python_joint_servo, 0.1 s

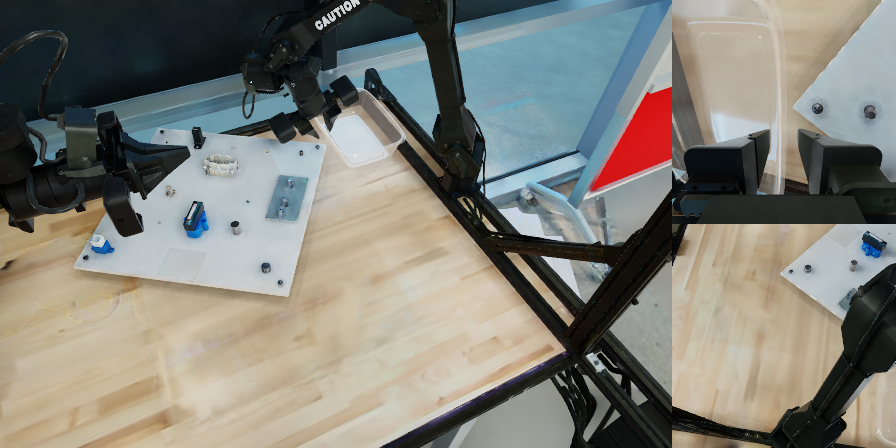R joints -43 109 71 -60 18 47, 187 -245 52, -31 -14 -94, 95 0 -32, 25. Camera 513 516 711, -28 -59 -76, -91 42 0
arm.servo_j([-0.746, 1.906, 1.240, -1.042, 0.318, 0.825])
arm.gripper.move(0.025)

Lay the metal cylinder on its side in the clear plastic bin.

arm.servo_j([-0.700, 1.847, 1.307, -1.149, 0.312, 0.828])
